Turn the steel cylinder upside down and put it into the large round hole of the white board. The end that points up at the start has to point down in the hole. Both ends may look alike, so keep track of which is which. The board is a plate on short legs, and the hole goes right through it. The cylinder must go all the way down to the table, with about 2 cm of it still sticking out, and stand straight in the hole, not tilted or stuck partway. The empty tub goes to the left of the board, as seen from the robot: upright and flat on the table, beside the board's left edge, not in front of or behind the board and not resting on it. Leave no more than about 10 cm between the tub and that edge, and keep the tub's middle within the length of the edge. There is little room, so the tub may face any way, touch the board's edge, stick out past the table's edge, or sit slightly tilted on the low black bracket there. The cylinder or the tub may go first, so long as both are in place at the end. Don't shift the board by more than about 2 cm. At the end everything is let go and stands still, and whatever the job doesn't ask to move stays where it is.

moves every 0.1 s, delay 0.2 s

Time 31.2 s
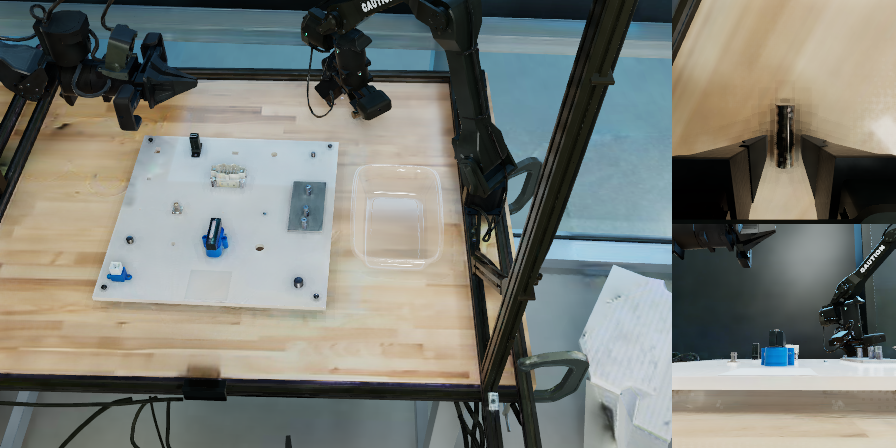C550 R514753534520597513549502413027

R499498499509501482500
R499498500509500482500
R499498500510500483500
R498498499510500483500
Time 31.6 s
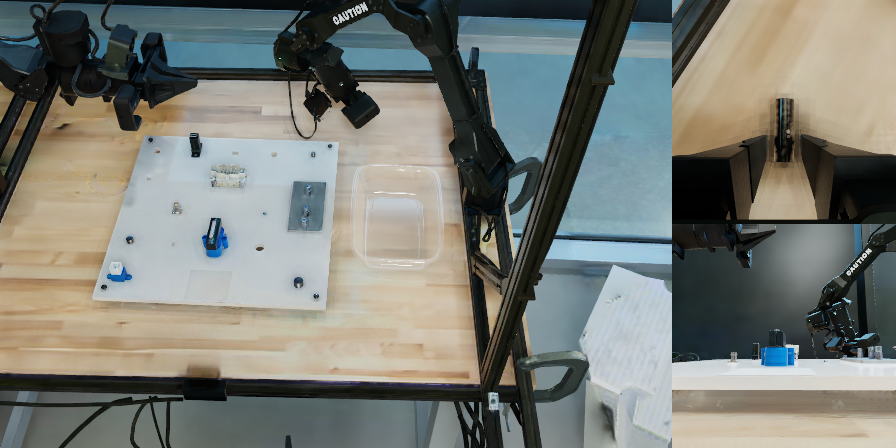C550 R513752534544587525549501413027

R497498499508500486500
R497498500506500488500
R499499500504501494500
R500499500
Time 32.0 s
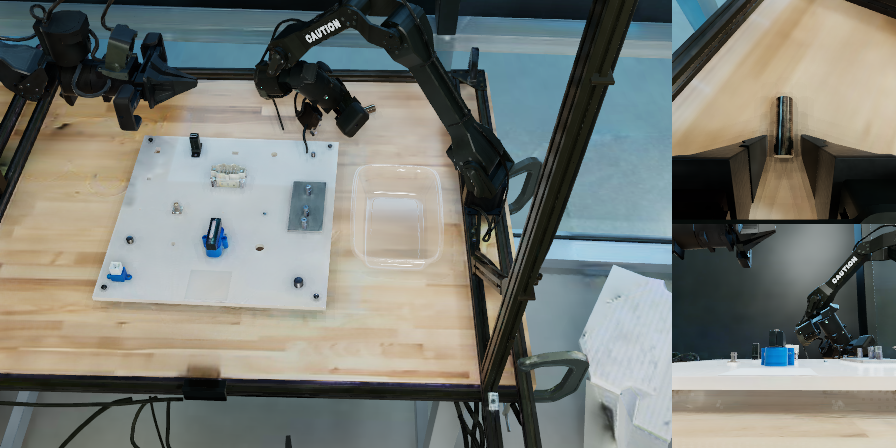C550 R512752534560573534549500413027

hold
hold
hold
hold
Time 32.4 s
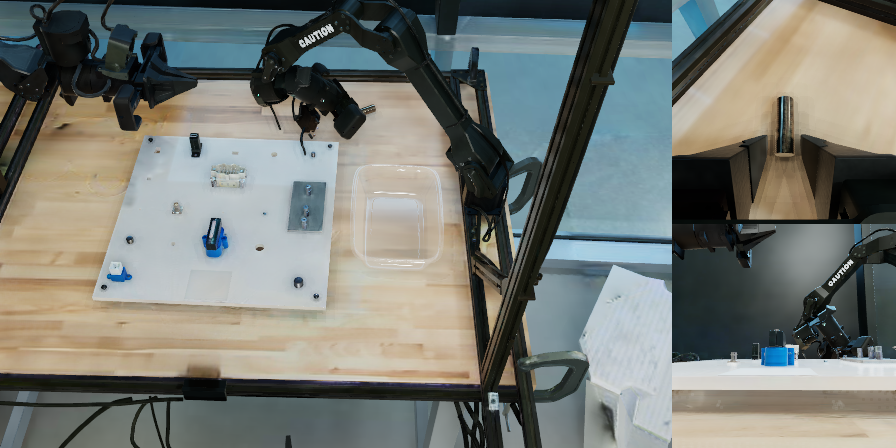C550 R512752533561571535548501413027

R500501500
R500503500
R500504500
R500504500
R500504500
R501504500
R500500500
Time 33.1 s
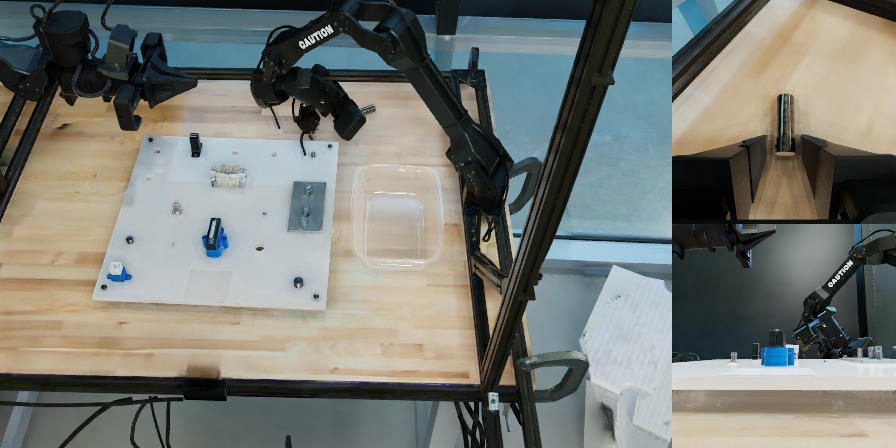C550 R512753533561571535549501413027

R500500500
hold
hold
R500501500500500500474
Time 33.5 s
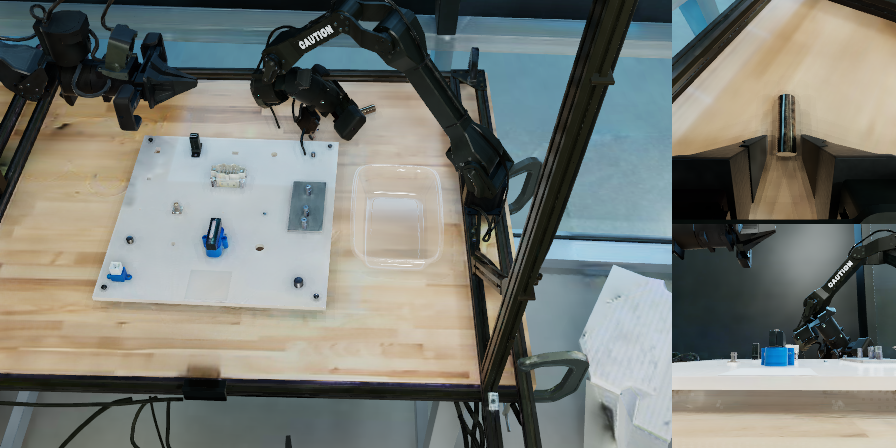C550 R512753534561571535549501413027

R500501500500500500474
R500501500500500501486
R500500500500500500486
R500500500500500500486
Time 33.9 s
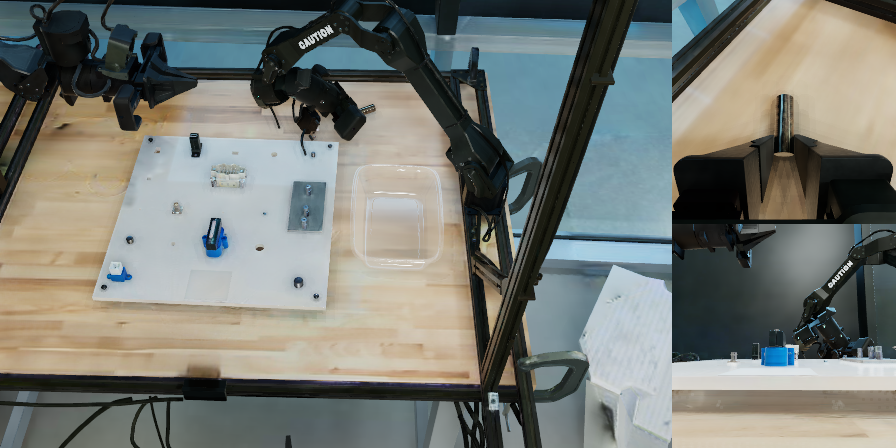C550 R512753534561571535549501413016

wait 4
R501490500
R500479500
R499463497499499503490
R498452494497498506490
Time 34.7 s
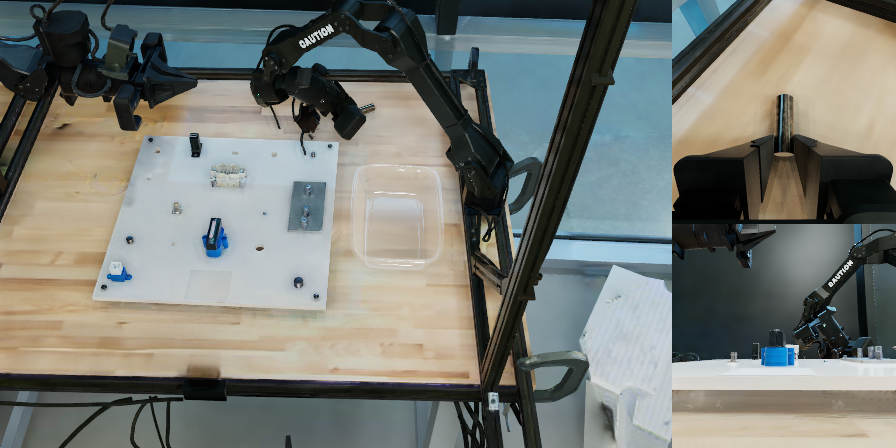C550 R512750534561571535549501413016

R492453482494497510490
R487460471493496512490
R484476465493496511490
R484489466494497510490
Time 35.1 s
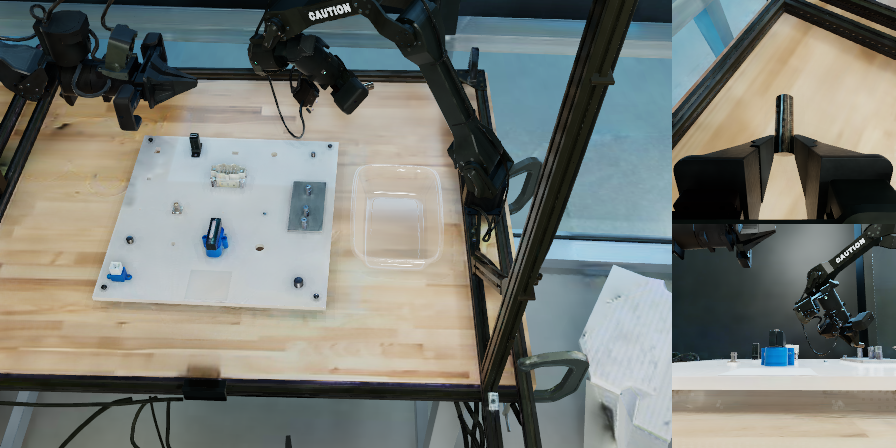C550 R509732527551580532552501414016

R486496470495497508490
R486498469495497509490
R485500468494497509490
R486500471495498508490
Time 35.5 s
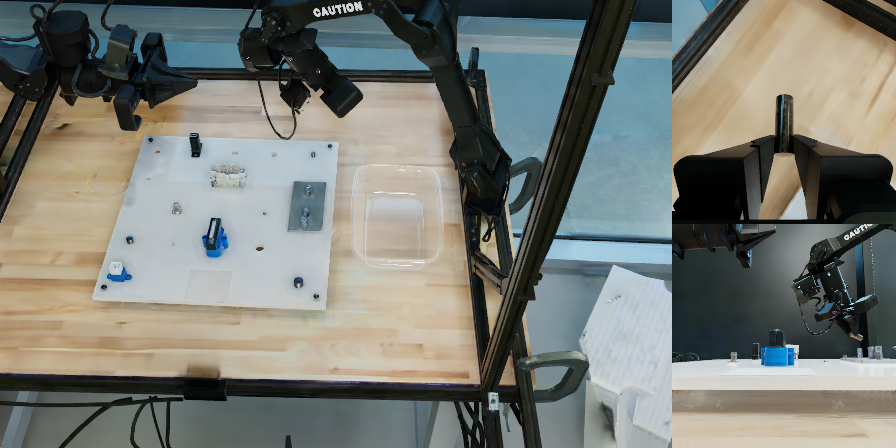C550 R503729515539588527556501417016

R486500471495497508490
R485500469494497509490
R487500473494497508490
R486500473494497508490
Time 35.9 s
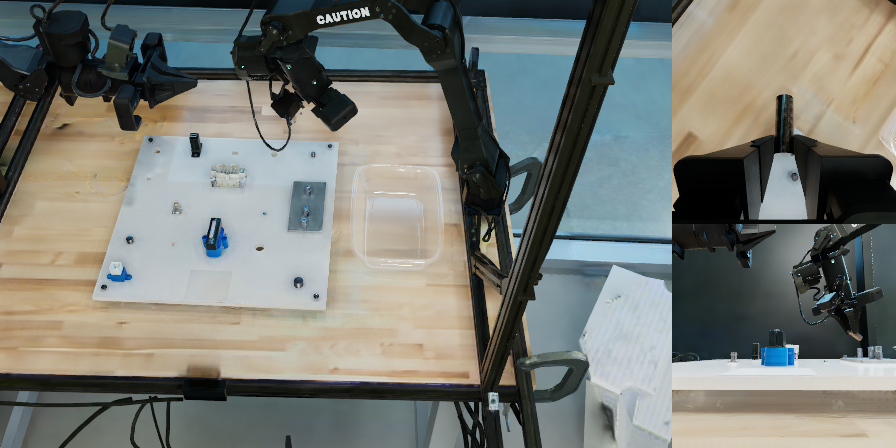C550 R497729502527594522559501419016

R485500470494497509490
R488500475495498508490
R488499475494498508490
R485499471493497509490
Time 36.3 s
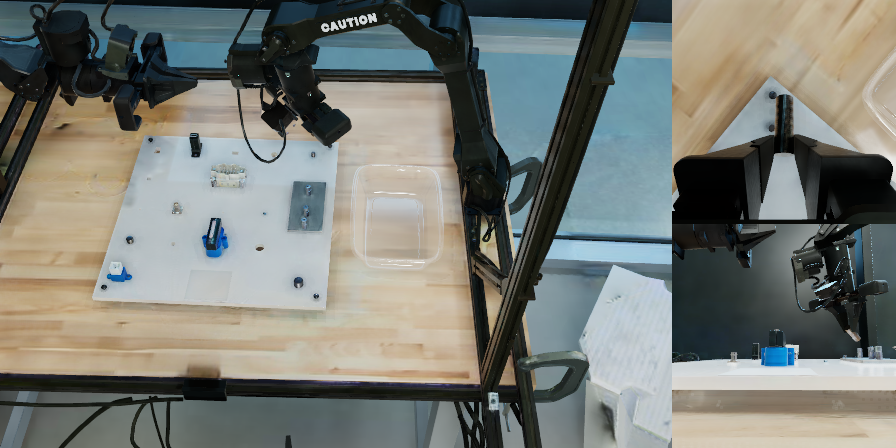C550 R491730491515598514561502421016

R489499476494497507490
R489499477494497508490
R487500473492497510490
R490500479494497507490
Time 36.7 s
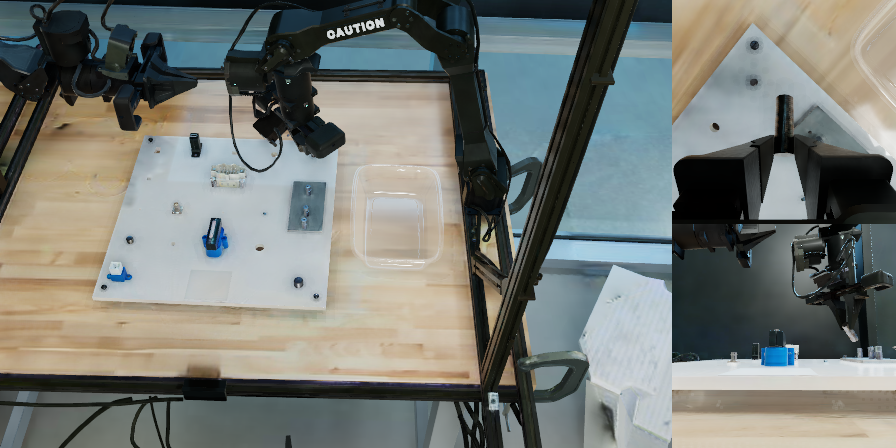C550 R486730480503600505564502424016

R490499479494497507490
R488499475492497508490
R485499469490496511490
R485499470490496511490
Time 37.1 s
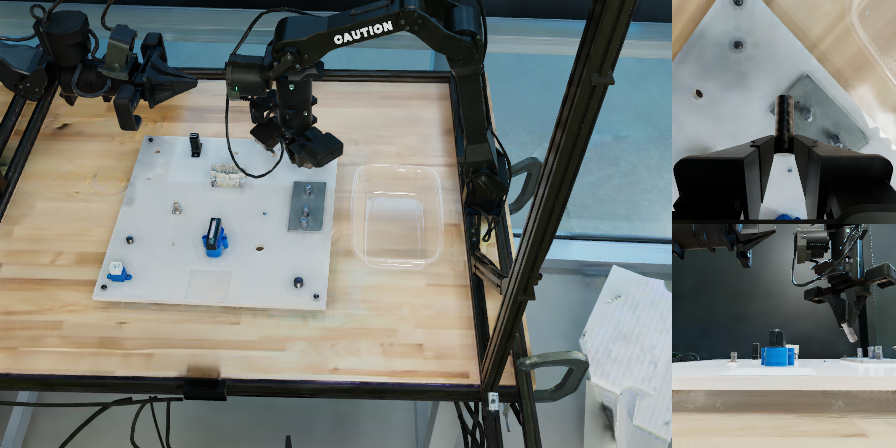C550 R481730470492599494568502426016

R486499472490496511490
R486499473490496511490
R487499474489496510490
R488498475489496510490
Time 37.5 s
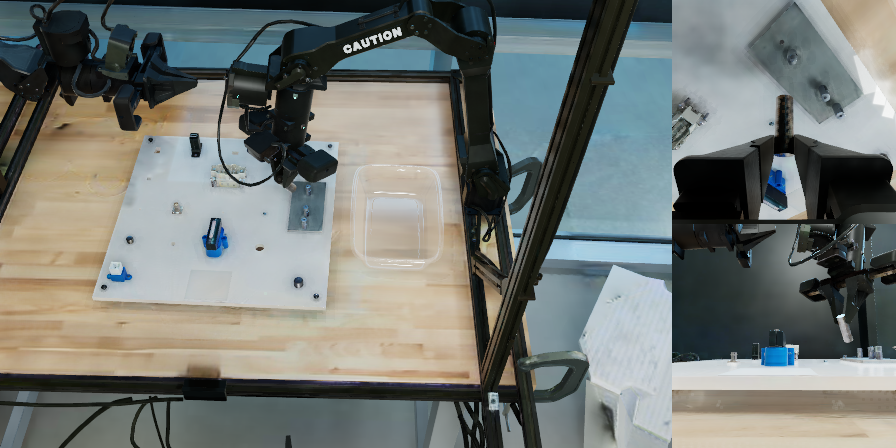C550 R476730460479596482571502429016

R489498476491496509490
R489499478493497507490
R491500480496498504490
R492501481
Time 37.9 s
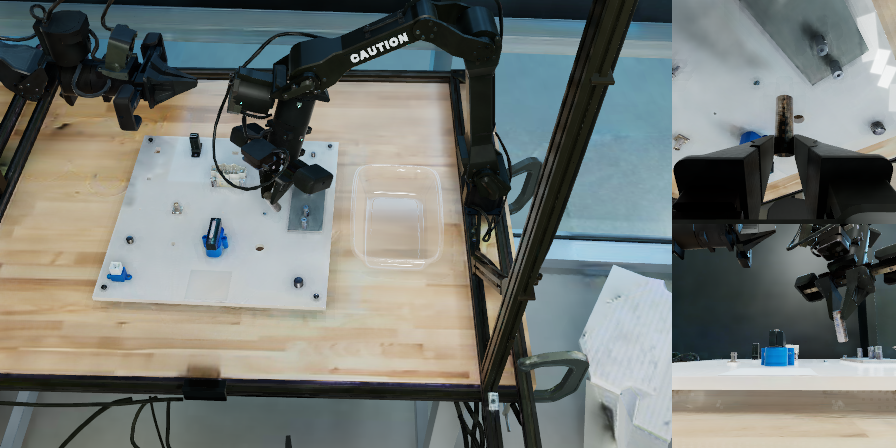C550 R472730451469590469574502433016

R492502483
R492503485
R493504487
R494505489
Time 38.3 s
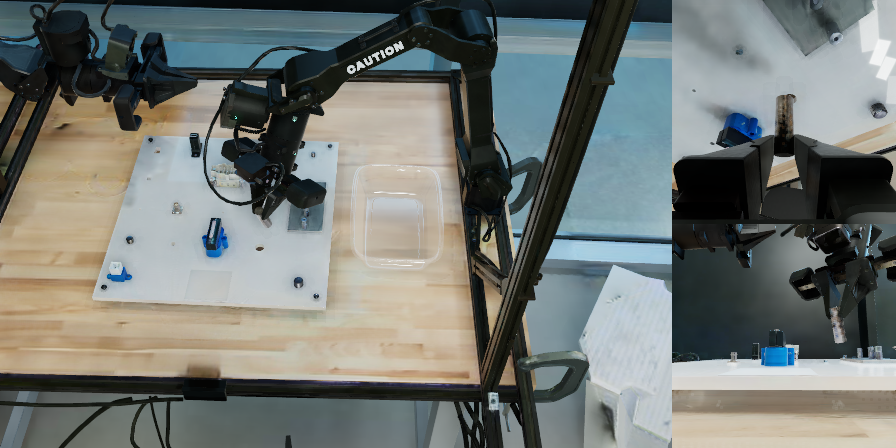C550 R469731444468589467575502433016

R496502494
R497503496
R498505497
R498506497
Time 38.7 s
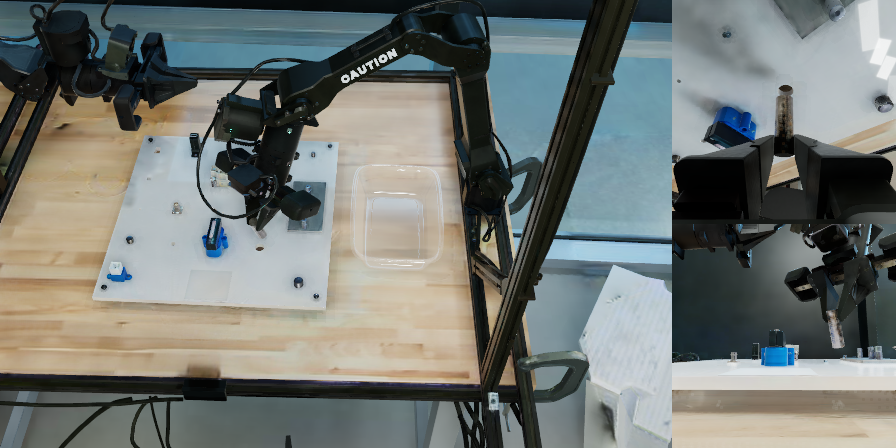C550 R467733441468589467574502433016

R499505498
R499505500
R499505500
R500505500
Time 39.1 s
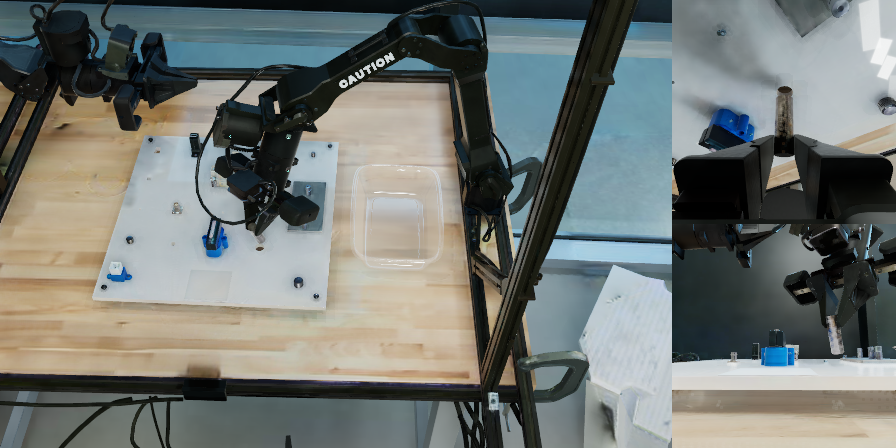C550 R467735440468589467574502433016

R500504500
R500502500
hold
hold
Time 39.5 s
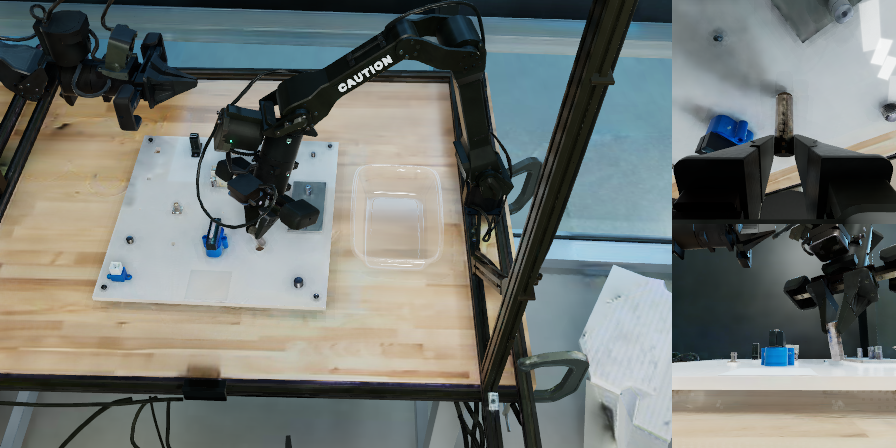C550 R467737440468589467574502433016

hold
R499501500
R498502501499501500490
R499503501
R500503501
R500503500
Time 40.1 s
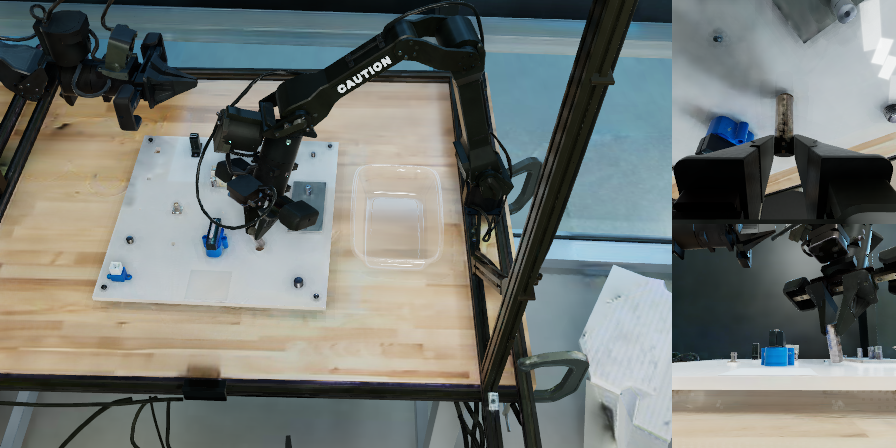C550 R466738440468589467574502433016

R500504499
R500500500
R500500500
hold
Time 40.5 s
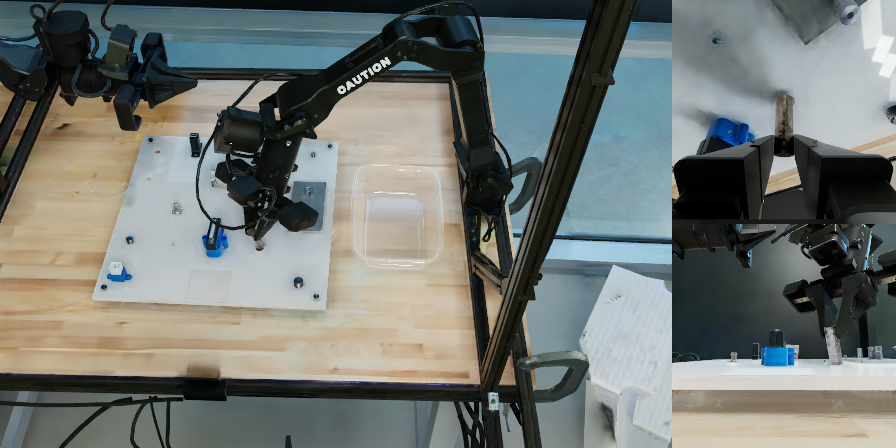C550 R466738440468589467574502433016

hold
hold
R499501499
hold
R499502499
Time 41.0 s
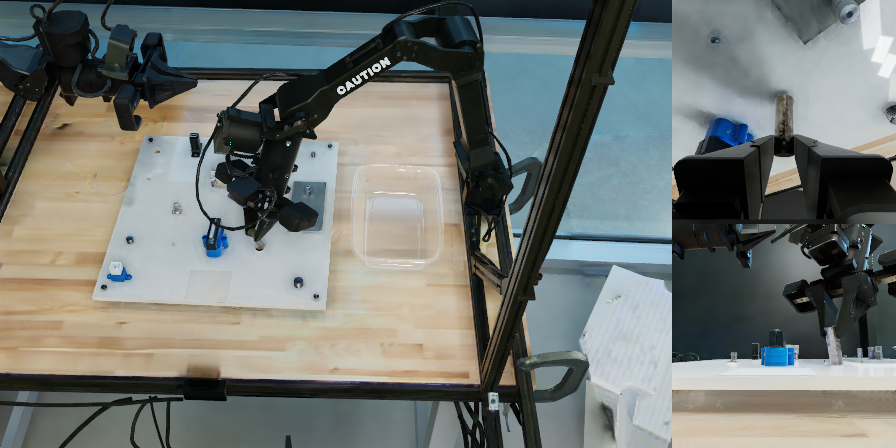C550 R466738440468589467574502433016

R499502499
R499502499
R499502499
R500502501495500504490
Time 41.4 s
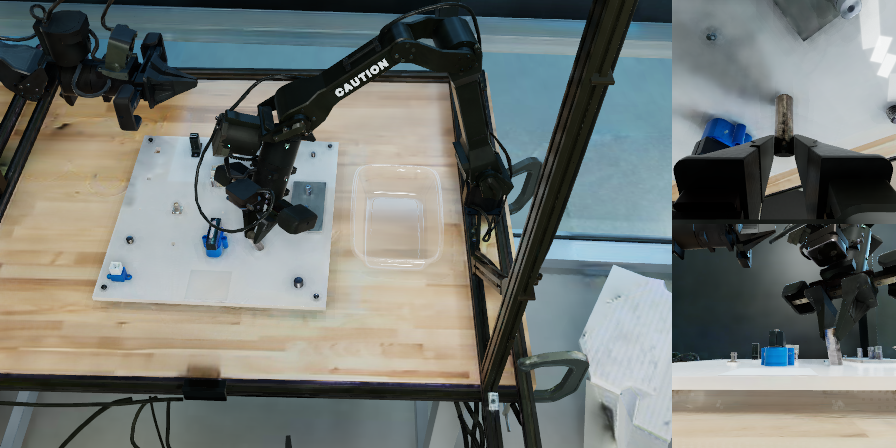C550 R466739439468589466574501433016

R501502503491500508490
R502501504489500510490
R502498503489500510490
R502499503489500510490
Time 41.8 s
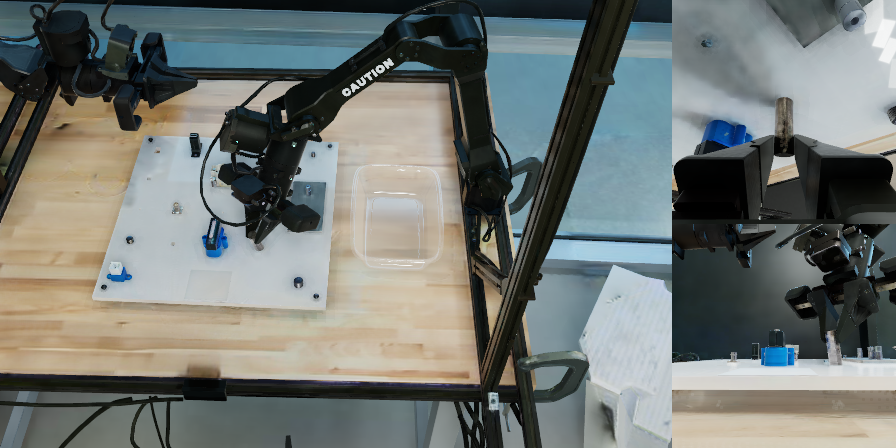C550 R466740440461582458574501432016

R502499503489500511490
R501499502493500507490
R500500501498500502490
hold
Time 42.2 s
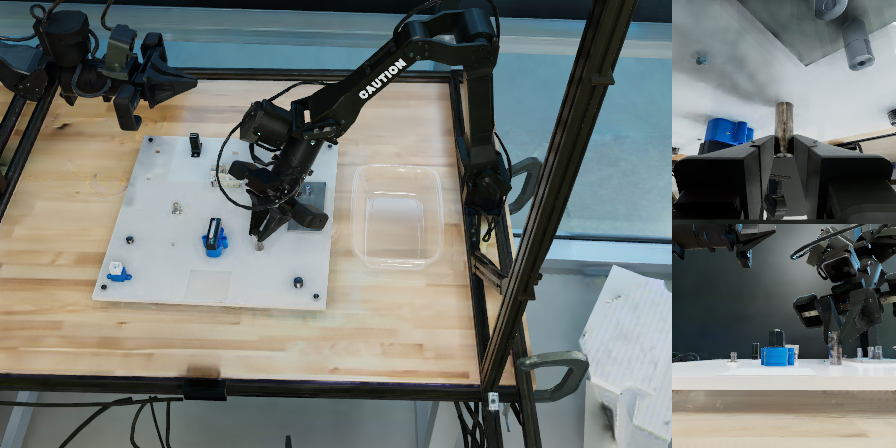C550 R467740441451570448573501432016

R499501500
R500500500
R500500500
hold
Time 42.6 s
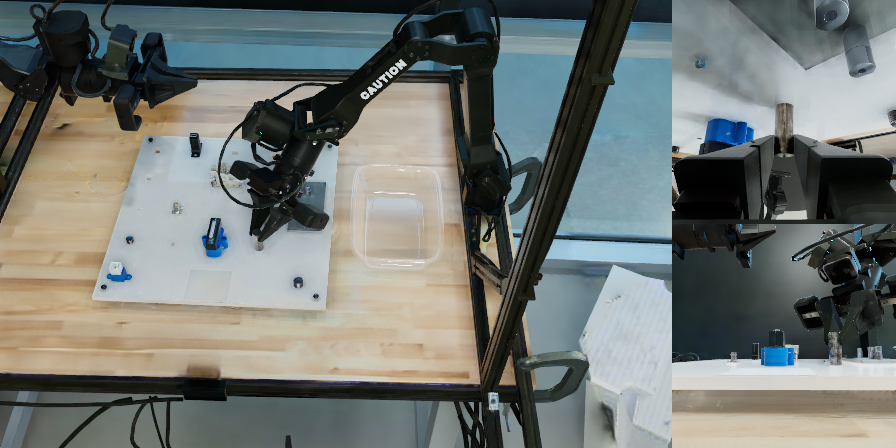C550 R467741441451570448573501432016

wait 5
R500502500
R500504500
R500505500
R500505500
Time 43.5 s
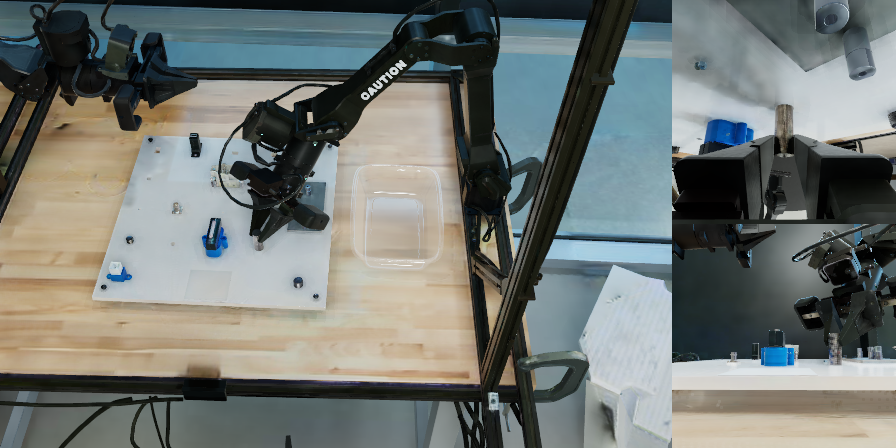C550 R467741441451570448573501432016

R500506500
R500505500
R500505500
R500506500
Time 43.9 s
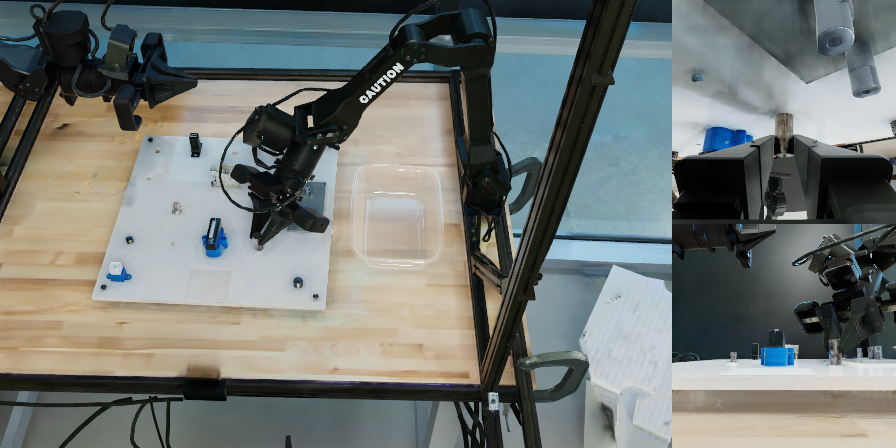C550 R467743441451570448573501432016

R500505500
R500505500
R500506500
R500505500
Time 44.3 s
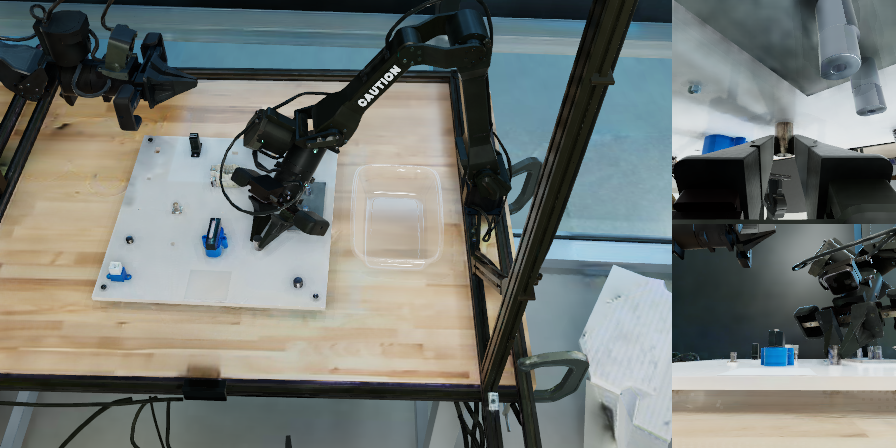C550 R467745441451570448573501432016

R501503500500500499524
R500500500500500500524
R500500500500500500519
hold
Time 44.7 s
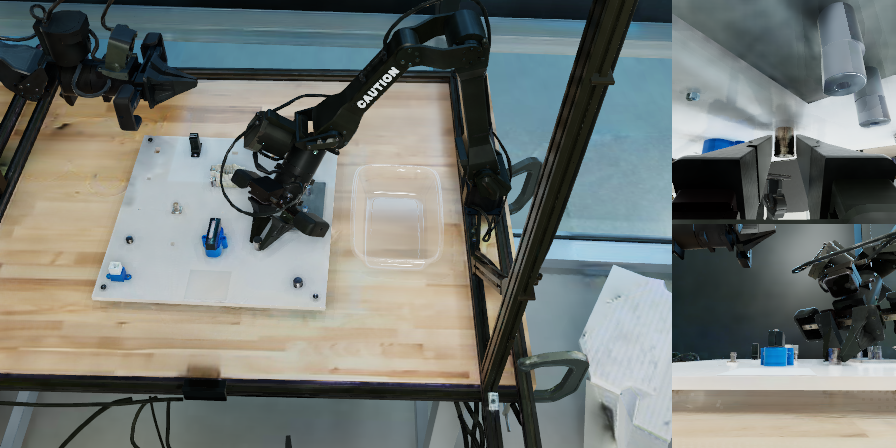C550 R467746441451570449573501432036

hold
hold
R500497500
R500493500
R504488499502503500500
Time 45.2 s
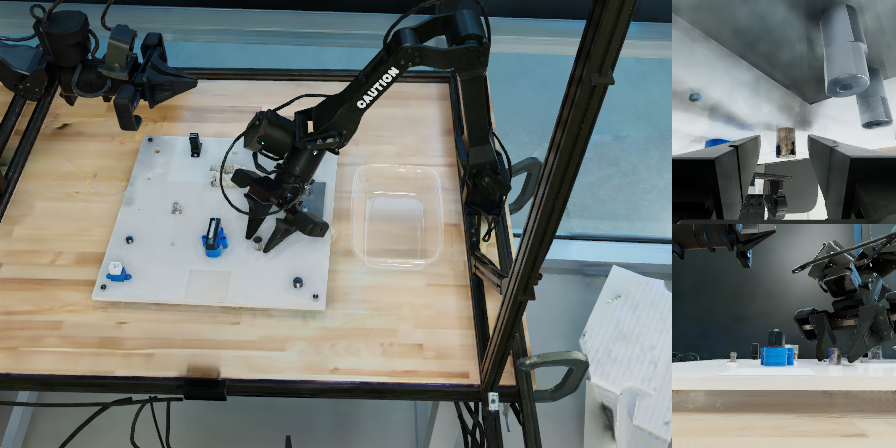C550 R467745441451570448573501432038

R508487498505506499500
R513489496507511498500
R516491496508513497500
R518494496509514497500
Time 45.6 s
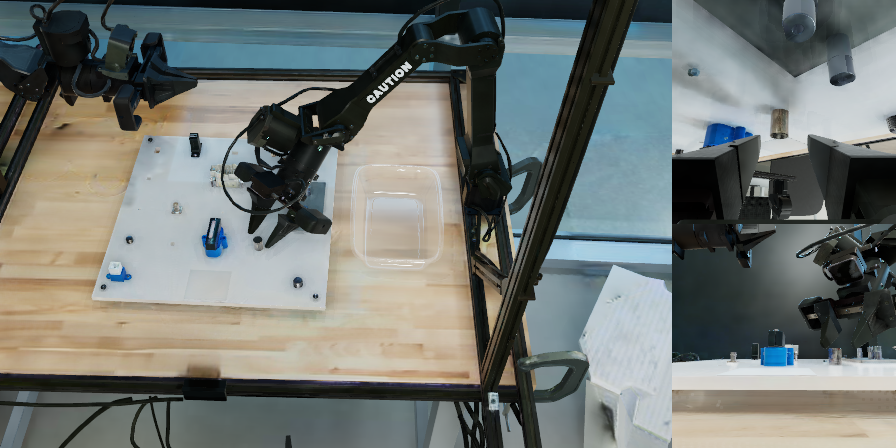C550 R470740440448573457568505427038

R518495496509514496500
R519496496509515496500
R519497496509515496500
R519498496509514495500
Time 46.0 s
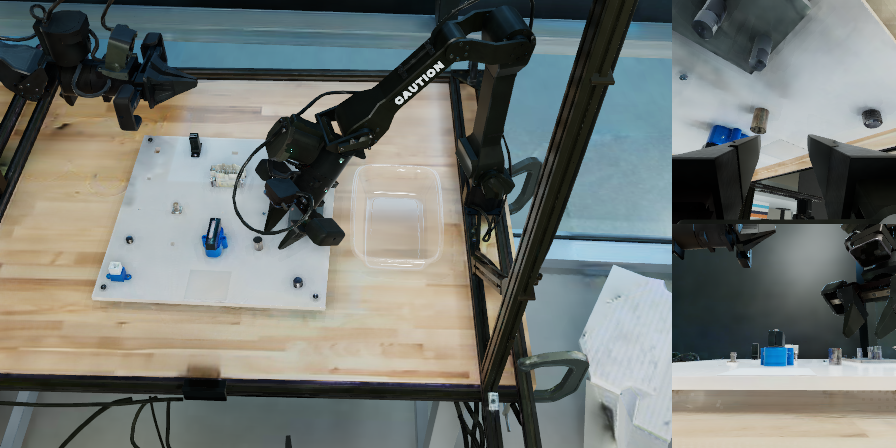C550 R477738438446581477553511416038

R518498496508514495500
R518498496508515494500
R519498496508515494500
R519498496507515494500
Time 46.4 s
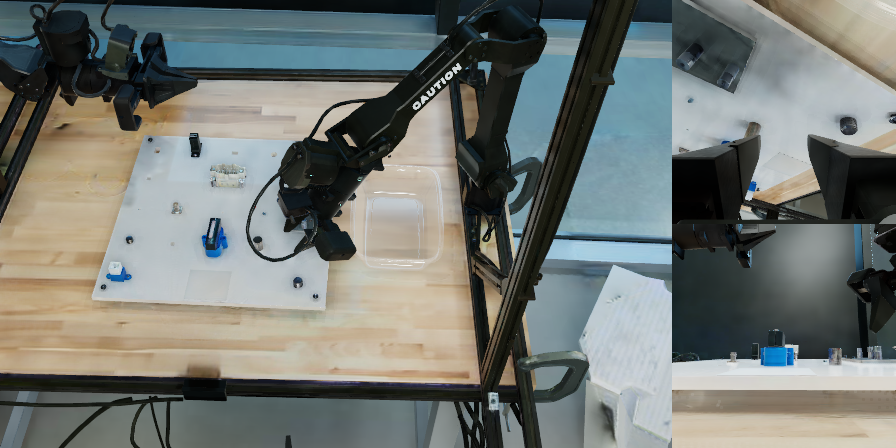C550 R484737436449586498536519409038

R518498496507515494500
R517498496507515493500
R517499497507516492500
R517498496506516492500
